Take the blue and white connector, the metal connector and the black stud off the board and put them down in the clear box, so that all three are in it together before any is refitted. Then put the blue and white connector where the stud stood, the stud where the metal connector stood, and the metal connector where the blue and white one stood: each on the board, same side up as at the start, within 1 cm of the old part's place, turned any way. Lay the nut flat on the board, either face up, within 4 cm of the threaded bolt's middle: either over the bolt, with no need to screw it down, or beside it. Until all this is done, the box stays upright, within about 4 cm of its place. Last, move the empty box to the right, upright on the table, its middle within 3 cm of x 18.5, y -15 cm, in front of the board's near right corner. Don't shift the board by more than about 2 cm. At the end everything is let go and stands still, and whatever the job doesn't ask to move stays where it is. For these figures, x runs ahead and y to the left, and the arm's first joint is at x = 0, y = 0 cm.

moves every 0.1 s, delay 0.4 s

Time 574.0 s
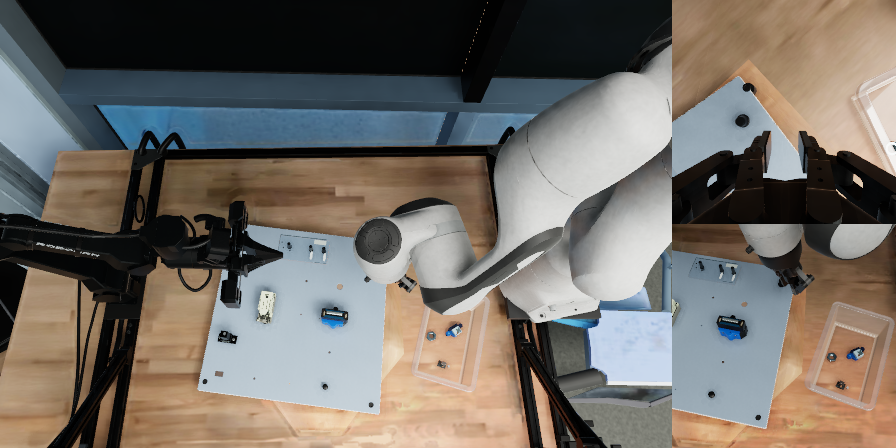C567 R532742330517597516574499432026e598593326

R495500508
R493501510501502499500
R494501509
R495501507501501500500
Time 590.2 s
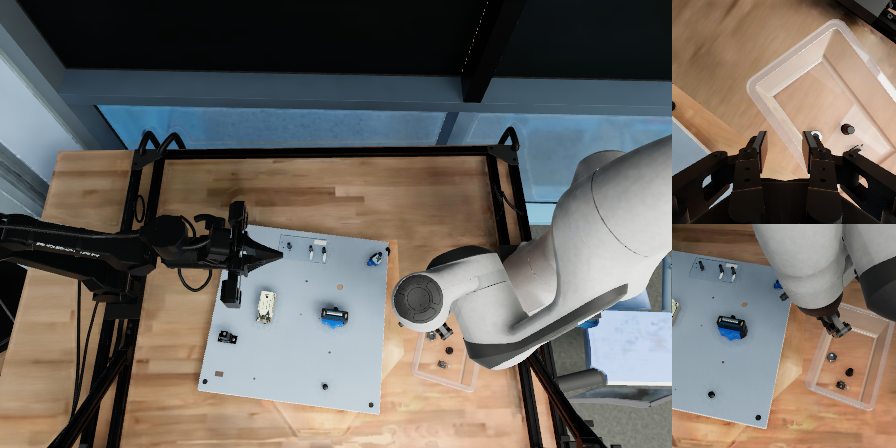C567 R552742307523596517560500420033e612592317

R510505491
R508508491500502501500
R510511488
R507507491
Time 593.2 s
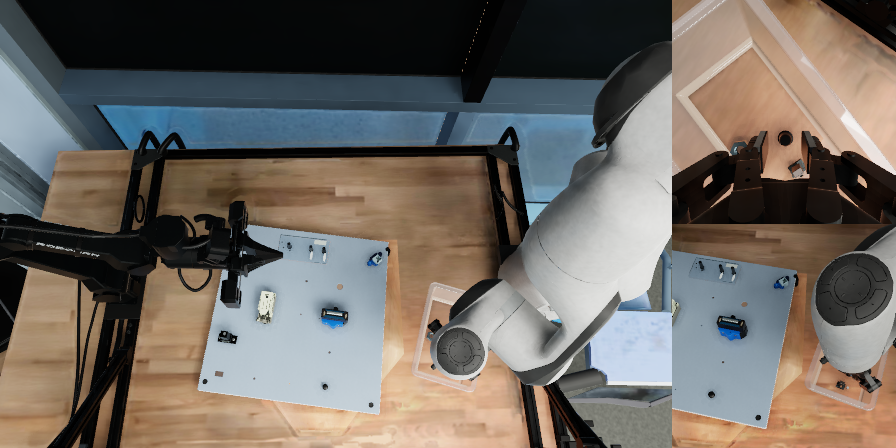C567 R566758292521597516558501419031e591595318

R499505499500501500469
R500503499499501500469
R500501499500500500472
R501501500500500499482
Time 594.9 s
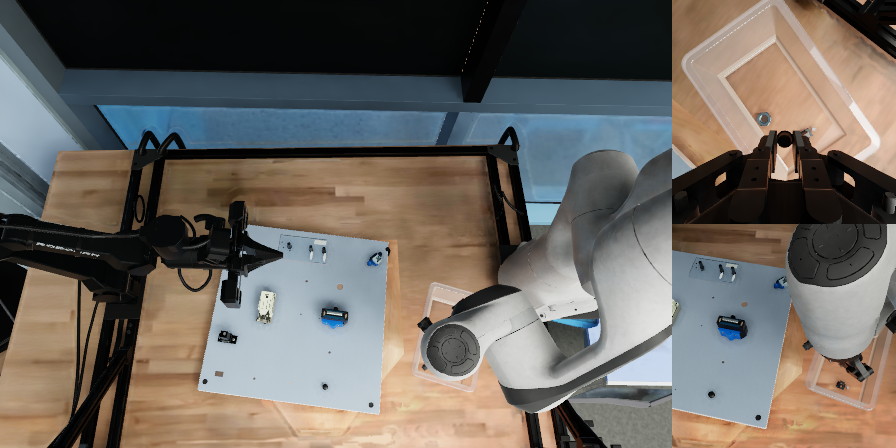C567 R556742291519597516562501422015e615593313

R466501499500497499490
R466502499500496500490
R467502499501496500490
R467503499501497500490
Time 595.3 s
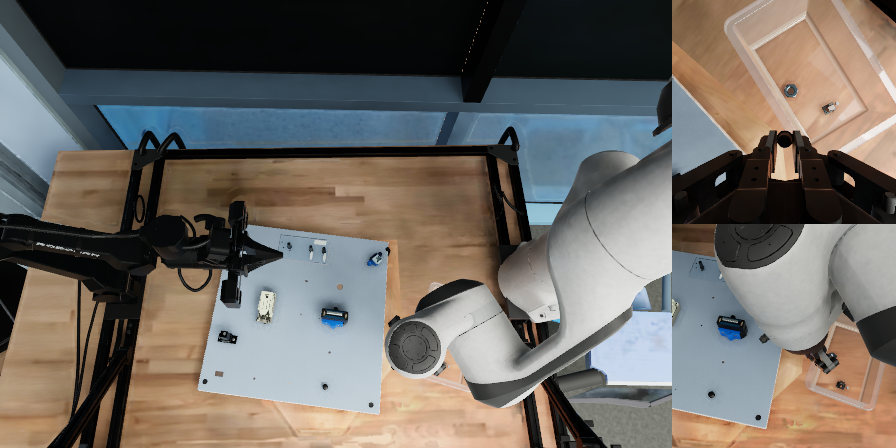C567 R542739291518597517567500426015e604593316

R466505499501497499490
R465505500500497500490
R466505499501497500490
R467505498501496500490
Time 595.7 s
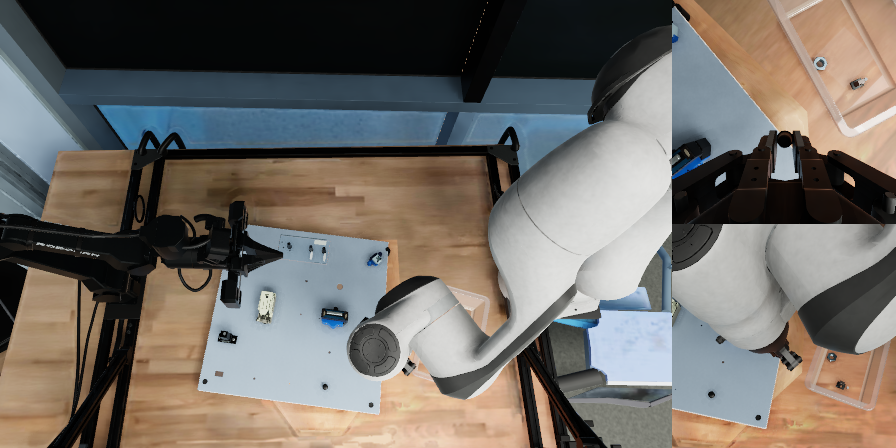C567 R528740291517597518571500429015e589595322

R467505498501496500490
R466505499500497500490
R467505500500497500490
R467505498501496500490
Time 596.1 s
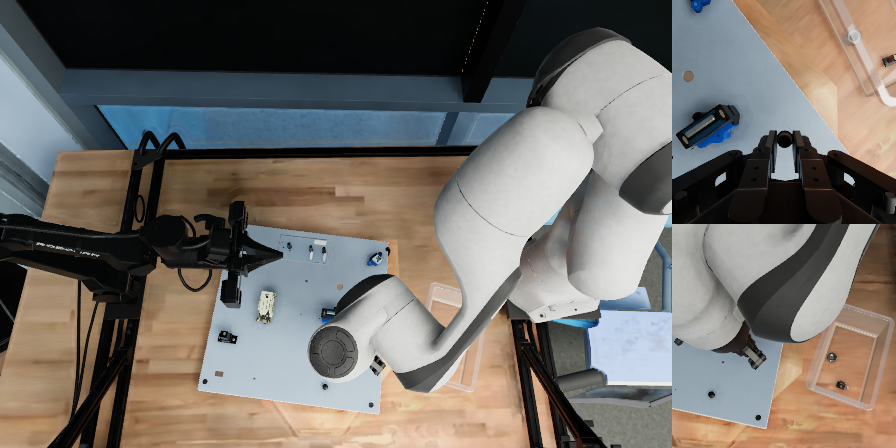C567 R514743291517597518574500433015e576600327

R466505498501496500490
R467505498501496499490
R470505499500497499490
R480504499
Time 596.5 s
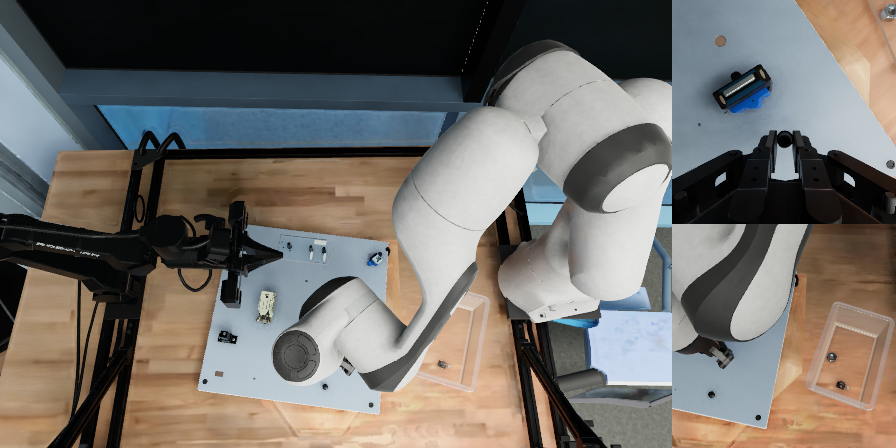C567 R500745291516597519577500437015e566607330

R485505499500498500490e492508494
R487506500e493507493
R487508498500498500490
R489507498
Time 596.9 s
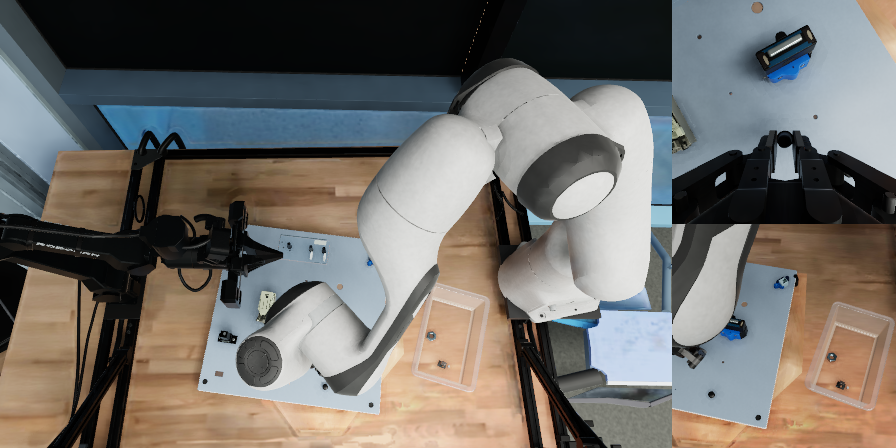C567 R488747290516597520580500440015e557613330

R492505500
R495501500
R498503499
R499505500
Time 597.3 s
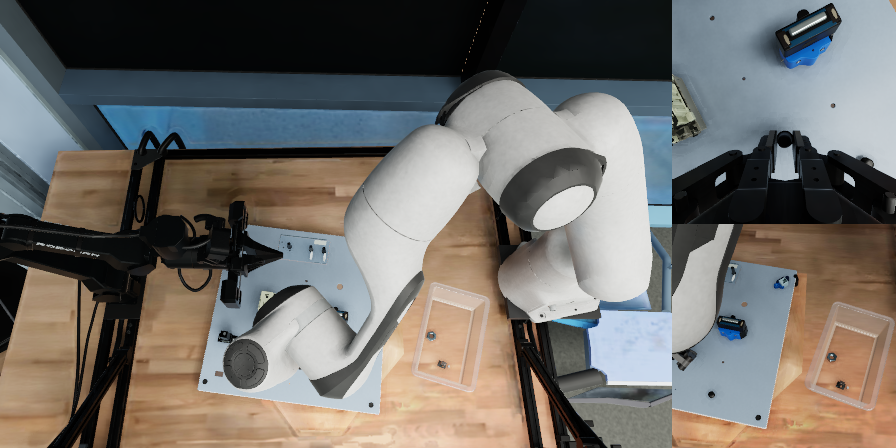C567 R483750290515597520581500442015e554616329

R499508500
R498507499
R498503499
R498500499
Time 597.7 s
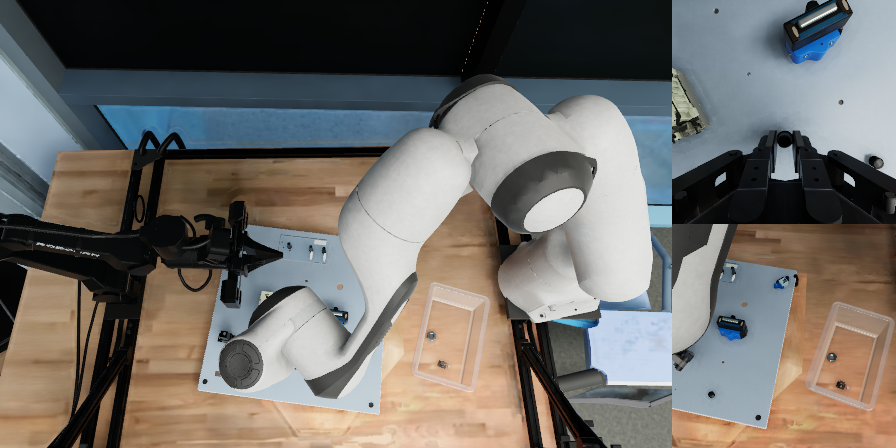C567 R482752290515597521582499442015e552618329

R499500500501499501515
R499500500501499501515
R500500499500500500515
R500500500500500500508
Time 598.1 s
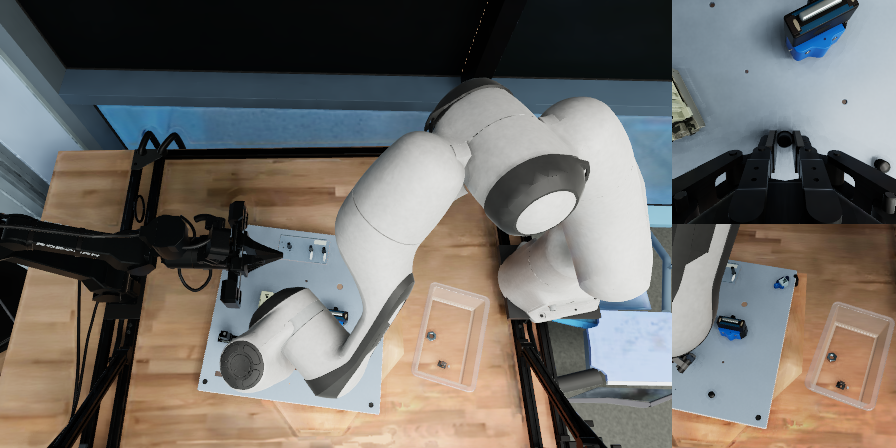C567 R482754290515597521582499442015e551619328

hold
hold
hold
hold
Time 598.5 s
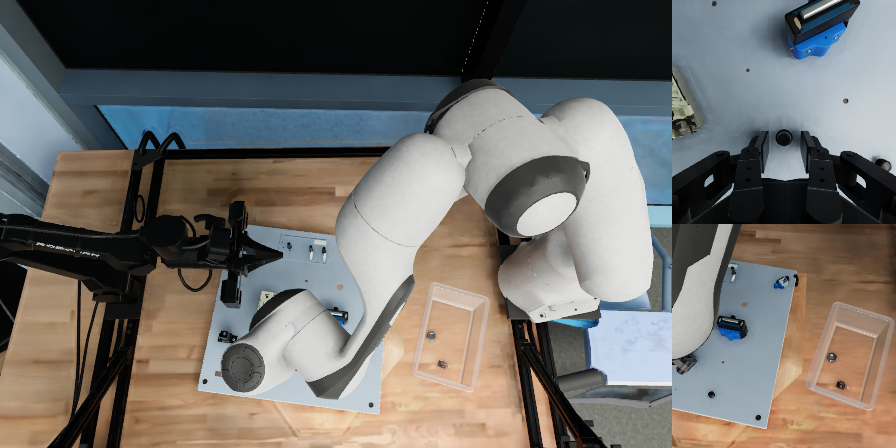C567 R482754290515597521582500443030e551619328

hold
R500489500
R500478500
R514475499499499500500
R528481498498498500500
R538493498498497500500
R536496498498497500500
R535497497498498500500
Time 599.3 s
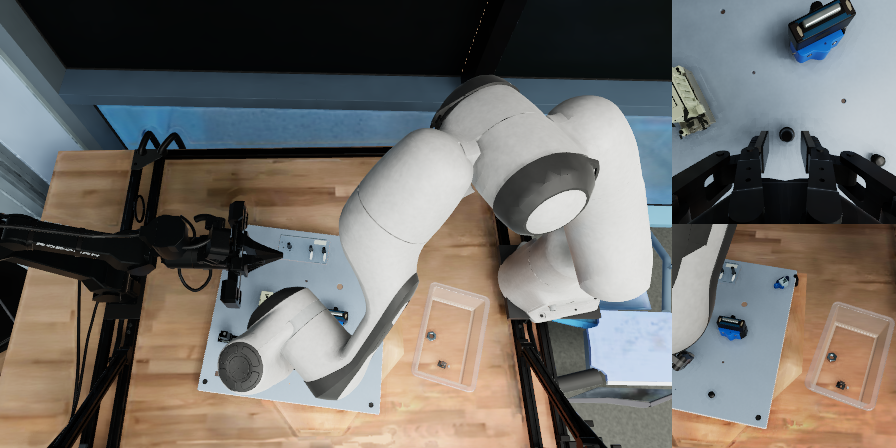C567 R481748290514597522582501443030e554617328

R535497497498498500500
R535498498499497501500
R535498498499497501500
R535498498498498500500
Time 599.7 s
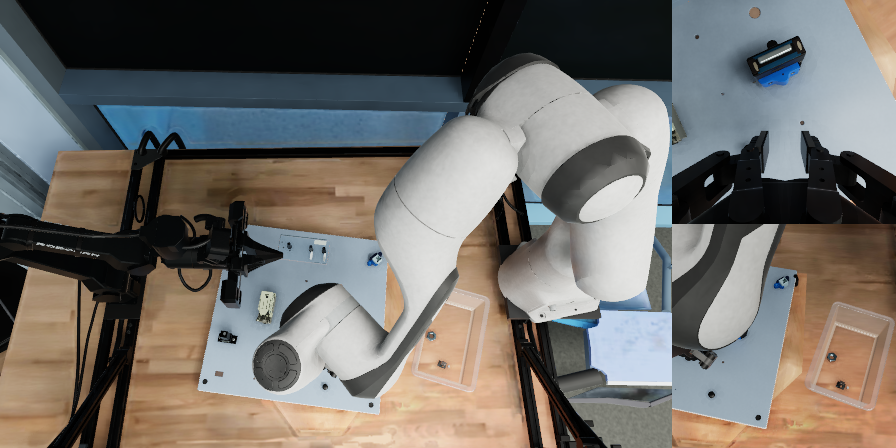C567 R495745289513597520585500447030e563608328

R535497498498498500500
R534497498498497501500
R535498497499497501500
R536498498499497500500
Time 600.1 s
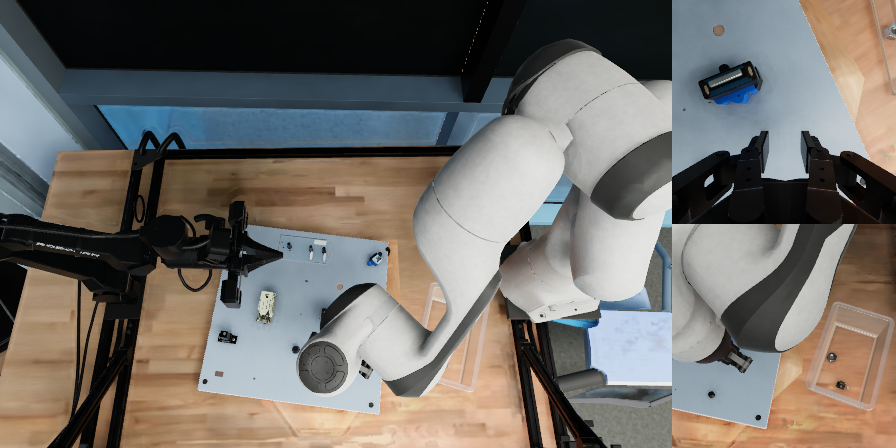C567 R509744288511597520587500451030e573602326

R534498498498498500500
R534497498498498501500
R535498498499497501500
R535498498499497501500
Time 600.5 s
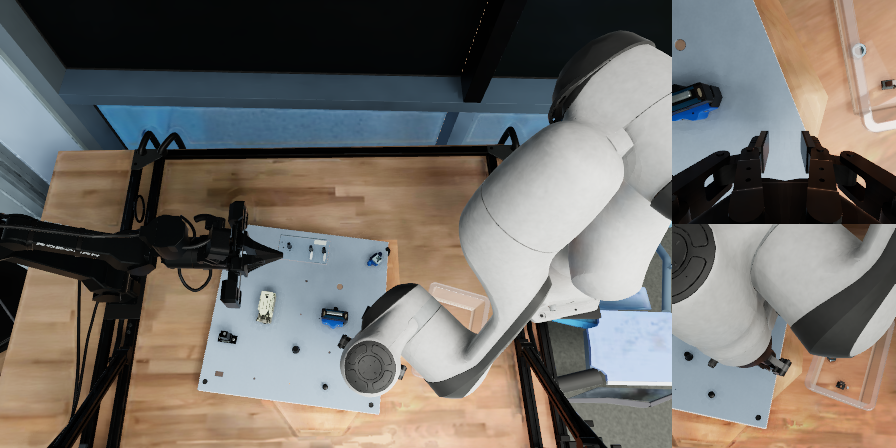C567 R523743286510598518589500455030e584597323

R534498497498497500500
R534498498
R535499497499498501500
R521499498
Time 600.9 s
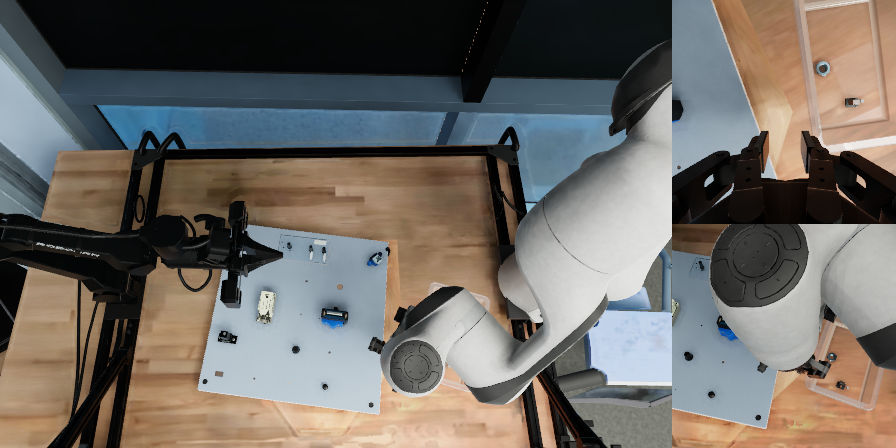C567 R537742285508598517591500458030e598594318

R518503500499498501500e512500503
R516506500e503499504
R521508499
R513505499499499500500
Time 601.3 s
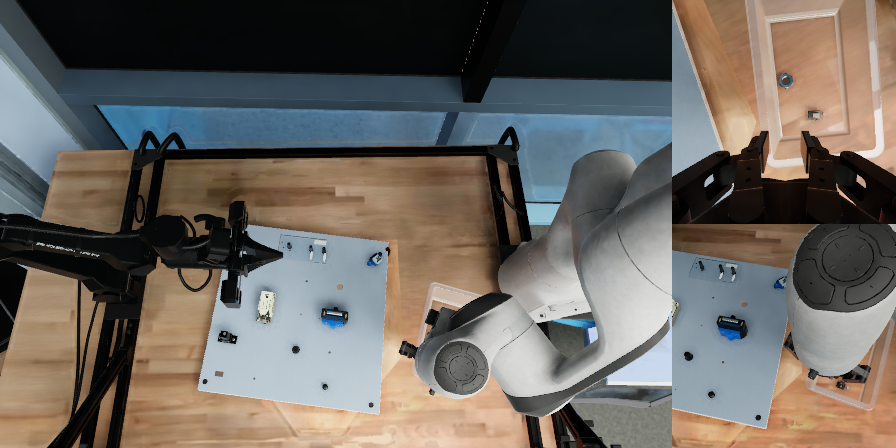C567 R551742284507598516592500462030e612593314

R506505499
R504508500
R505511500
R504510500500499501500
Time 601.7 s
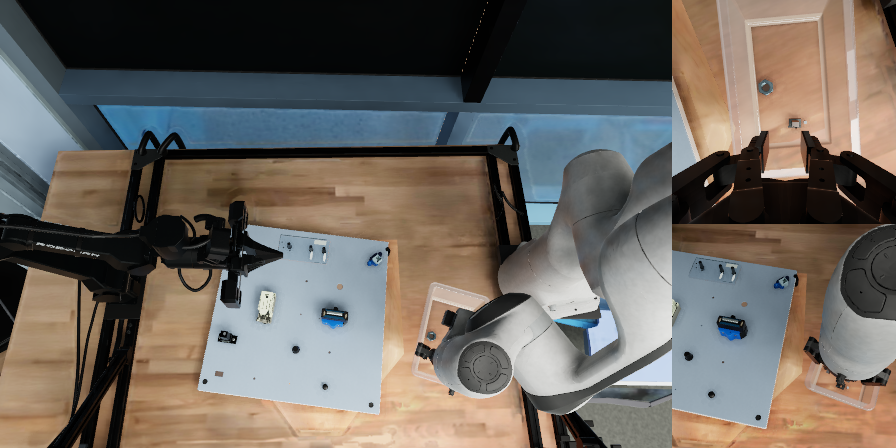C567 R558744284506599515593500464030e616593314

R502508500
R503507500
R503507500
R503506500
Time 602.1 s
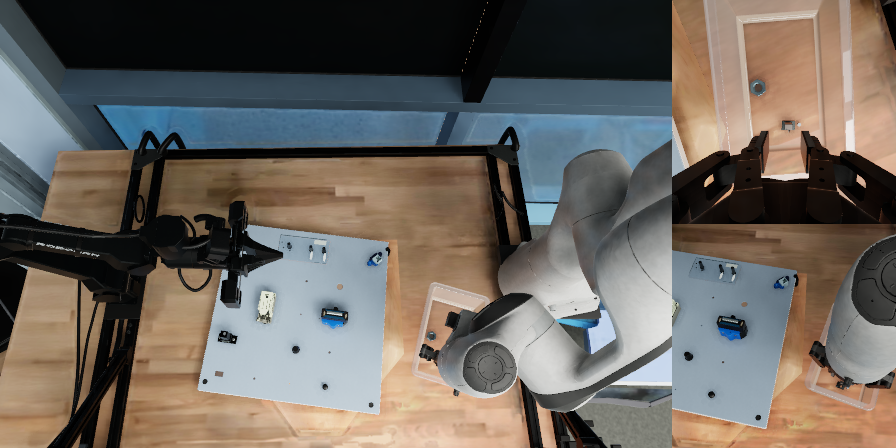C567 R560747284506599515594499465030e613593314

R502504500
R501502500
hold
hold
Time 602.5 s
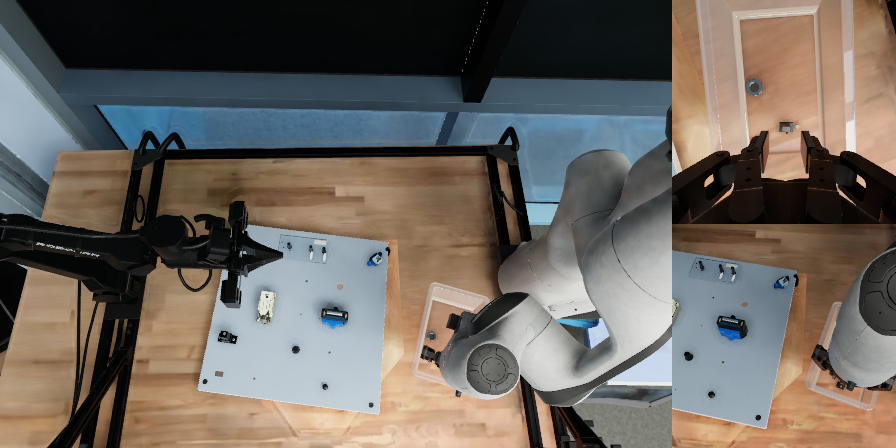C567 R561749283505599515594500465030e609593314

R501509500
R501516500
R501518499
R498514500
R498508500
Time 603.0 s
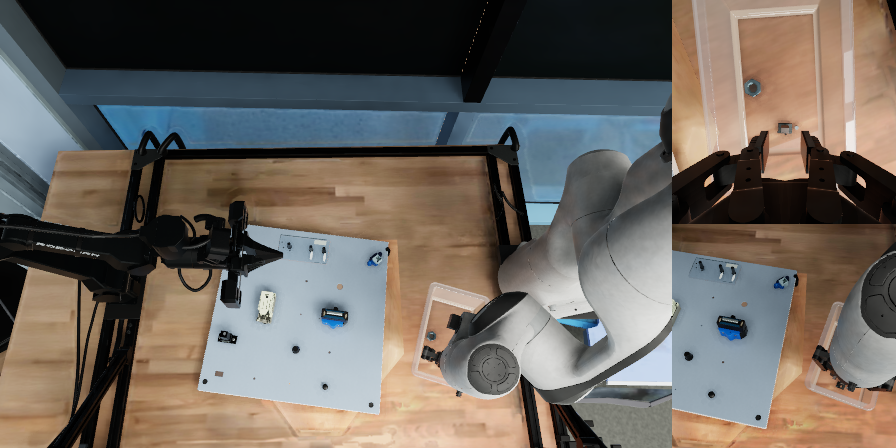C567 R561750284505599515594501466030e606593314

R500507500
R500506499
R499507499
R500508500
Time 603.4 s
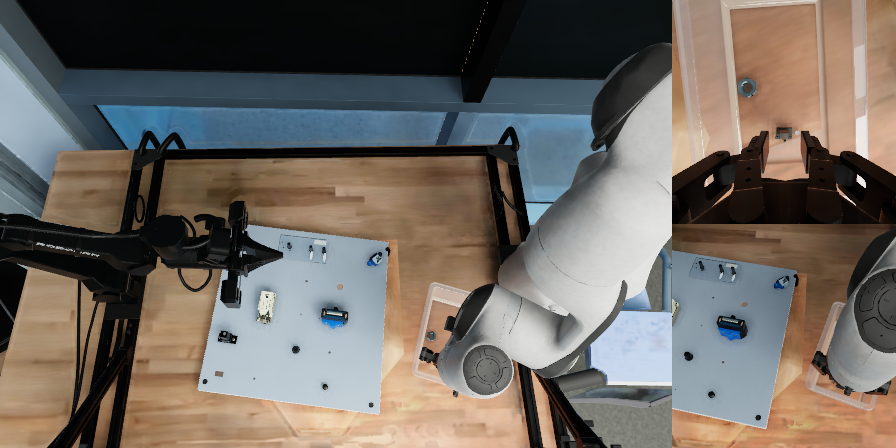C567 R561756284506599514594500465030e591595318

R500508500
R500504500500500500470
R499502499500500500470
R499500500500501500473
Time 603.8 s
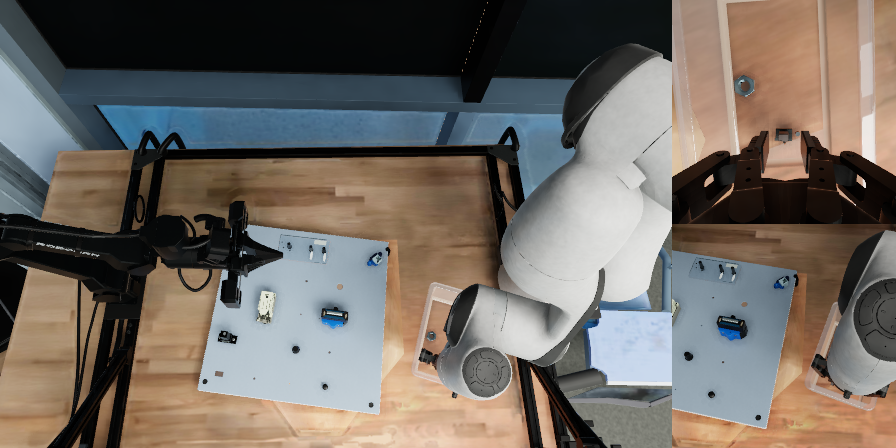C567 R561759284505599515594500465030e585597319

R500500500500500500483
R500500500500500500490
R500500500500500500490
R500492500500500500490
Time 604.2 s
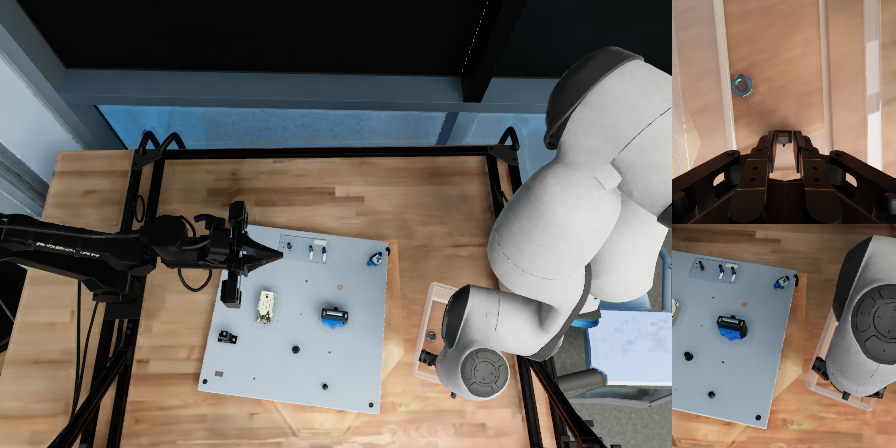C567 R561761284505599515594500465014e581598320

R500483500
R497466501
R496456501
R485452494e597494484
R474447488e579498493
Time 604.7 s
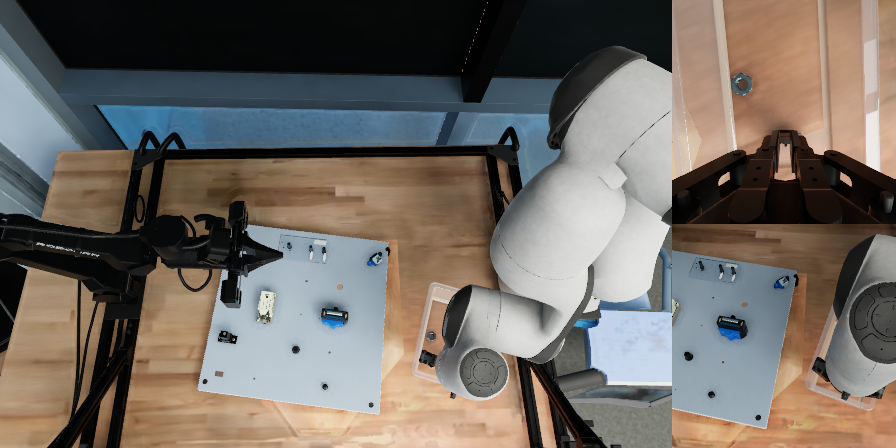C567 R561759283506599514594499465010e585597319

R467459482e536500498
R468481485
R469509493
R466509491
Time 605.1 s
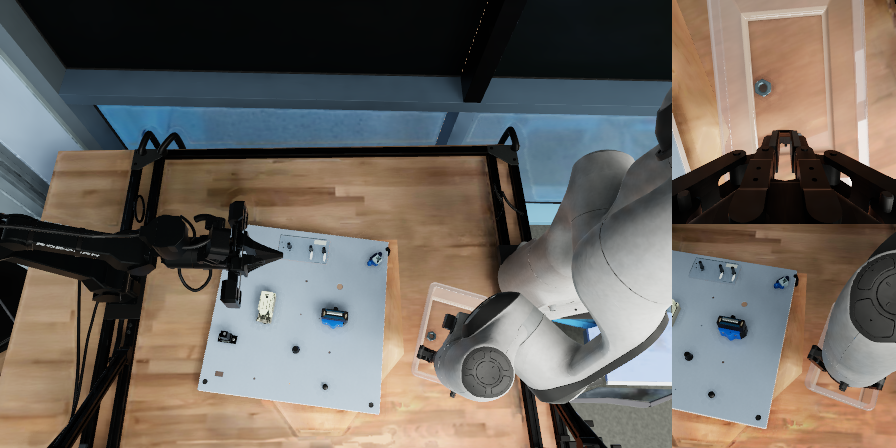C567 R556746283504599516594502465010e607593313

R467506487
R469507488
R469511490
R467510490
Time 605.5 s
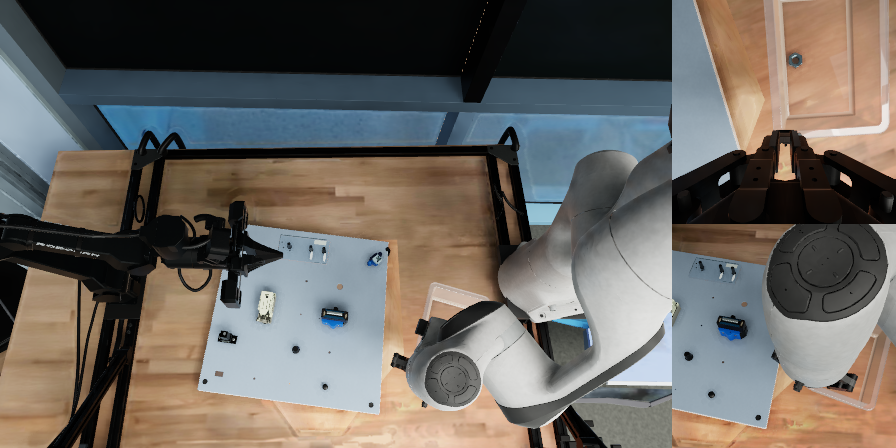C567 R543740278506599514594499465010e607593314

R469509490
R473508490
R482506494
R486508496
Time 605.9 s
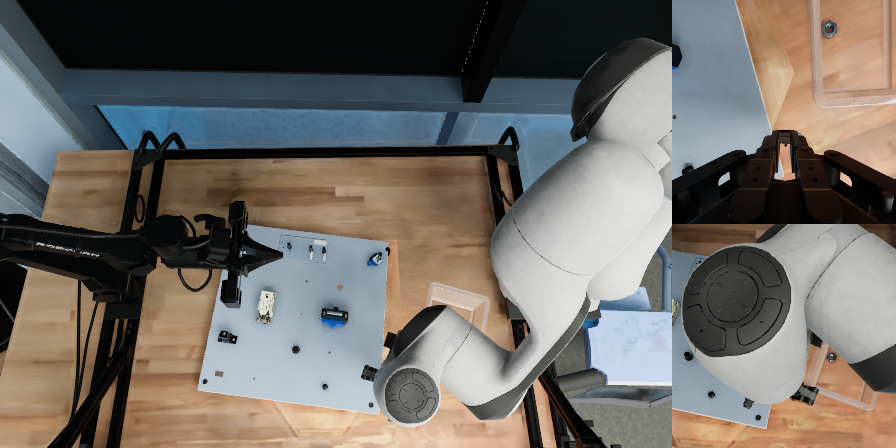C567 R529743273506599514594500465010e586597321

R489509497
R489510496
R491508497
R493505498
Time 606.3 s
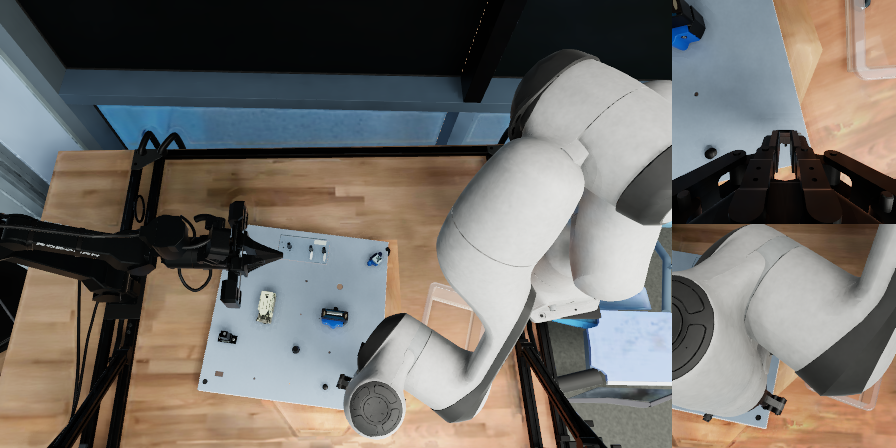C567 R520746270506599514594500465010e572602324

R496503498
R498504500
R499506501
R500508500
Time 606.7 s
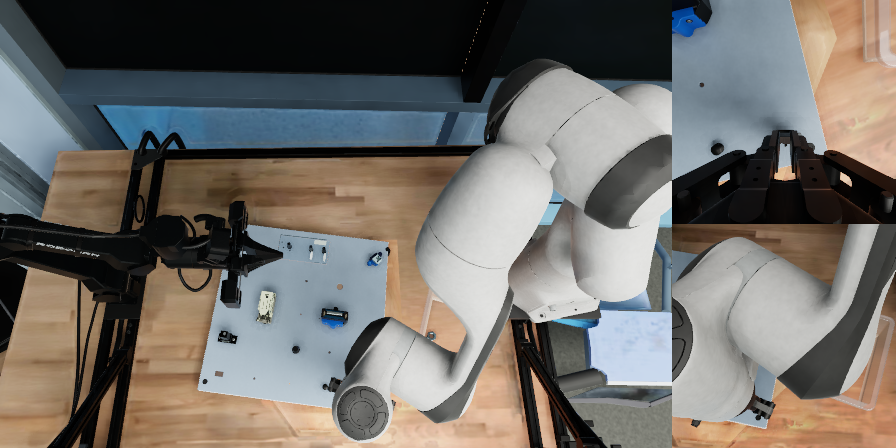C567 R516750269506599514594500465010e567606324

R499507499
R499504499
hold
R499500499500500500516
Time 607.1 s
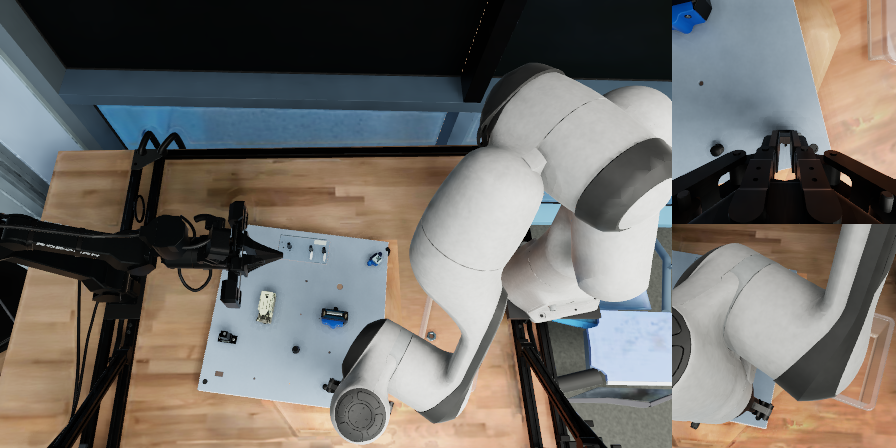C567 R515752269506599515594500465010e565607324

R499500500500500500516
R499500500500500500516
R500500500500500500507
hold
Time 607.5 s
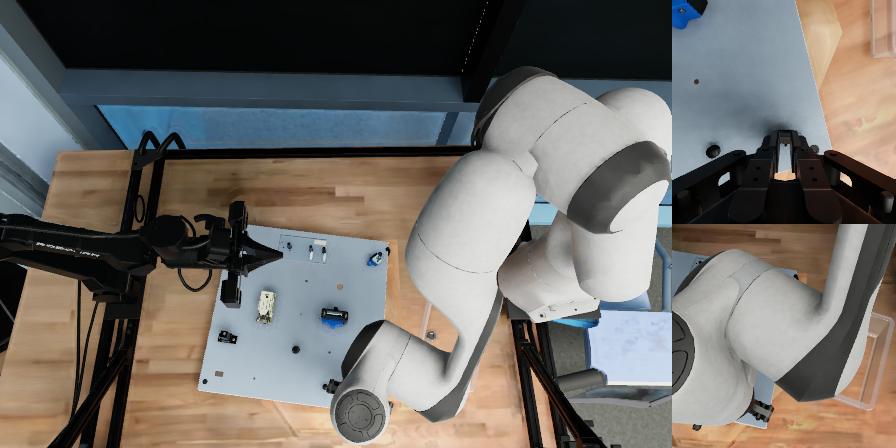C567 R515753269506599514594500465010e564608324

hold
R500489500
R500478500
R508473506500492499500
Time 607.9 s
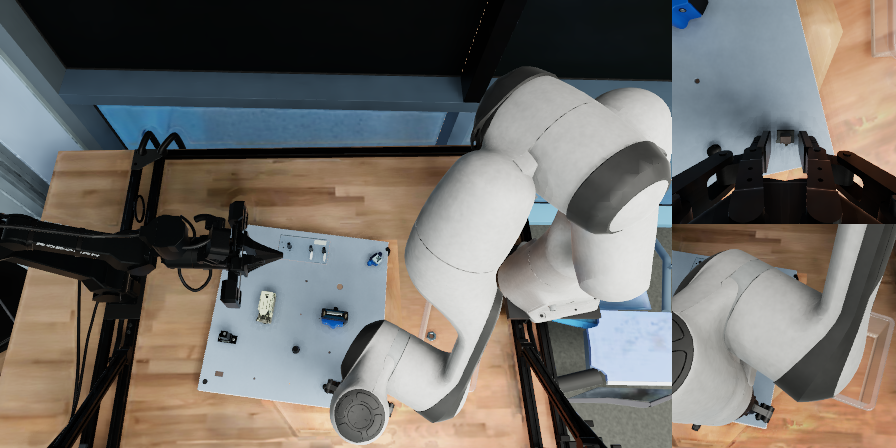C567 R515753269506599514594500465026e565607324

R517477512499485497500
R522486515498483496500
R518488515498482496500
R518490513498482496500
R519490512498483497500
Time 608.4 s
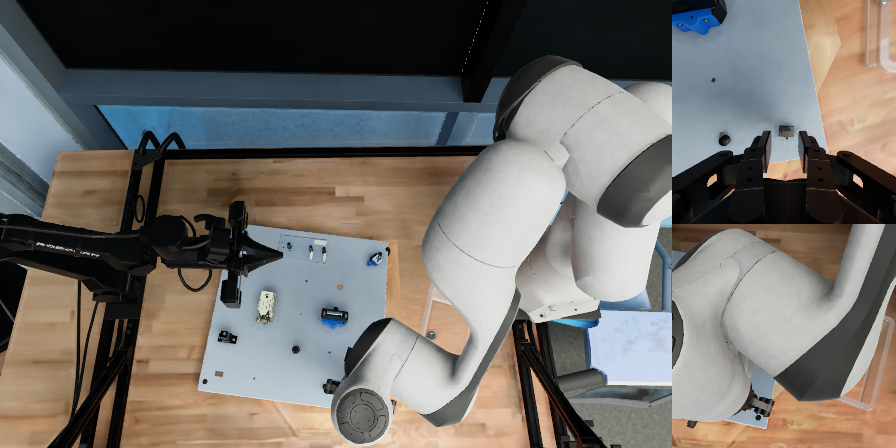C567 R516745269505599515596499473026e571603324

R518491513498483497500
R519491514498482497500
R519492513498482497500
R518492514498482497500
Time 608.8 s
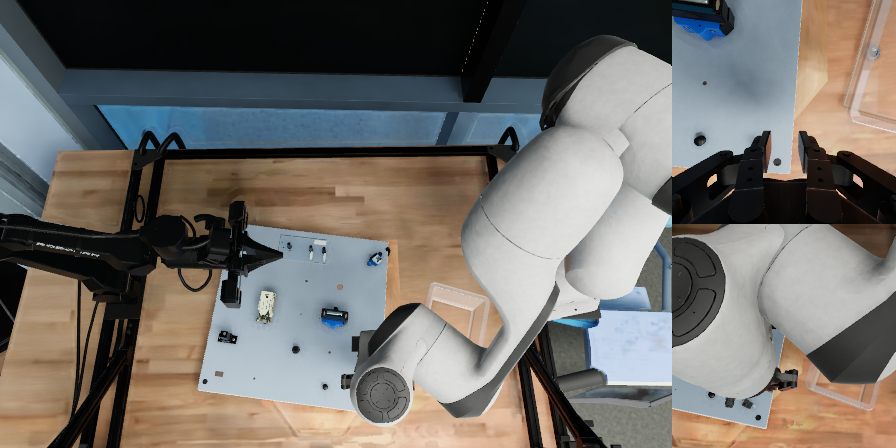C567 R524741275507599514600493500026e582598323

R519492513498482497500
R518492513497483497500
R518492514498483497500
R518494514498482497500
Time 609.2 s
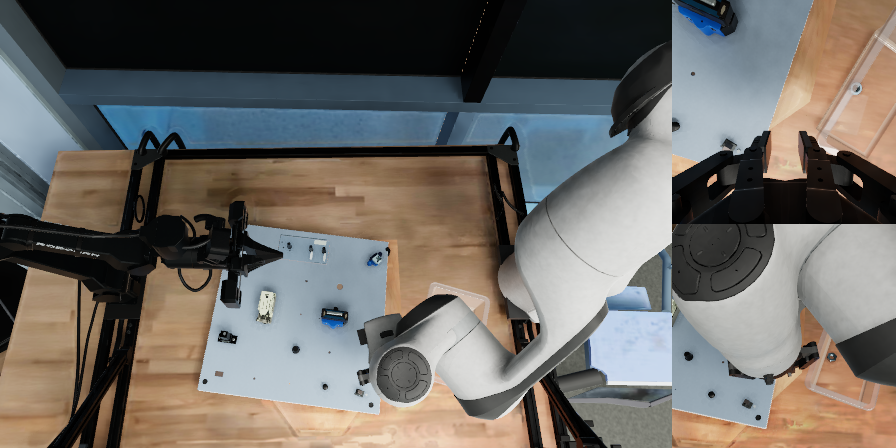C567 R531737280508599514595489528026e598594317

R518495513498482497505
R518495514497483497505
R518497514497483497500
R517498513497483497500
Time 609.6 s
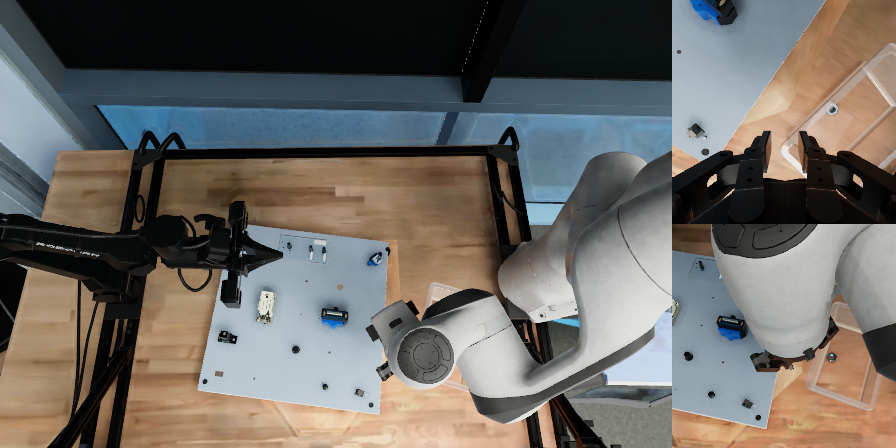C567 R539734285509599513584485553026e614593311

R518502513498483497500
R518504513498482497500
R518511513497482498500
R517516513496483498500
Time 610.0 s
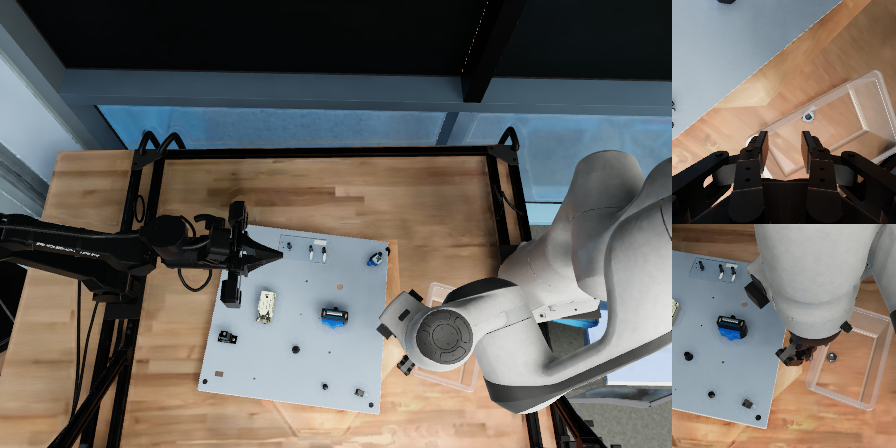C567 R546733291510599513565484574031e624594312

R513522511497487498500
R507522506498492498500
R503520502499495499500
R502513503500497500500
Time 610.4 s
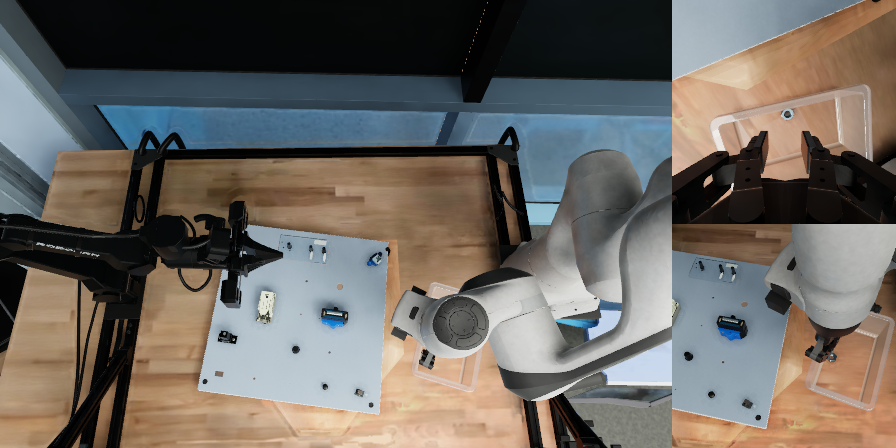C567 R554736296511599513542484589031e628594314

R501510503
R500509502
R500510501500500500500
R500508501499499500500
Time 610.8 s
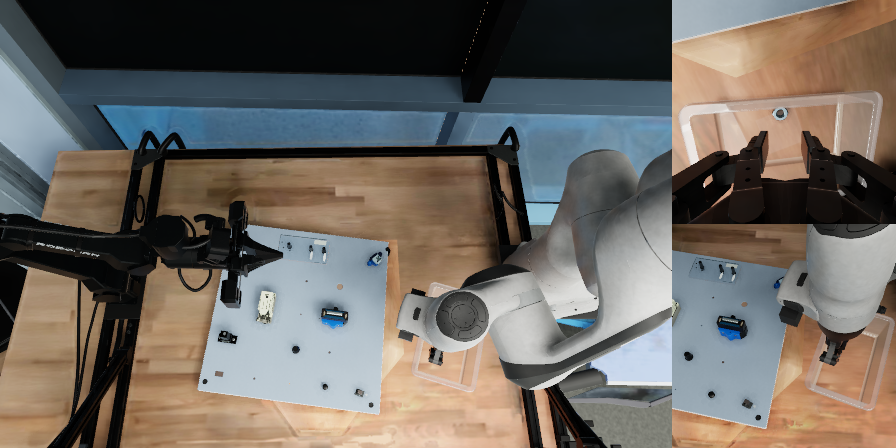C567 R557744298512599512531485594031e619593315

R499507501
R500507501
R500508502
R500505501
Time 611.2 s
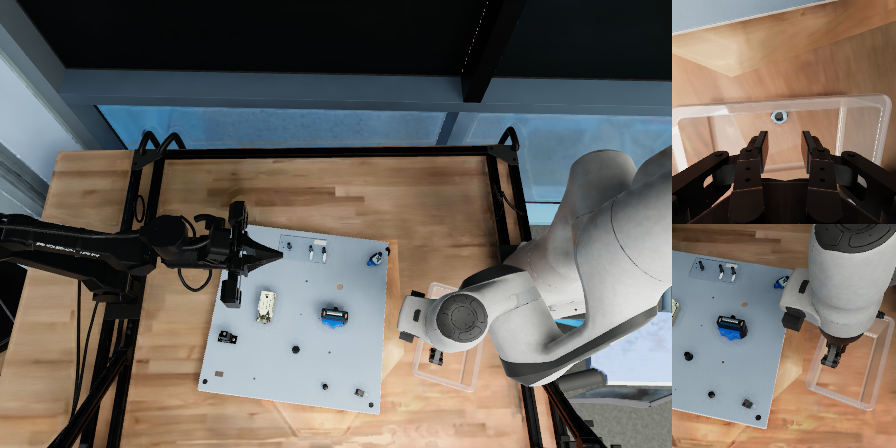C567 R557748299512599512530485594031e613593315

R500502501
hold
hold
hold
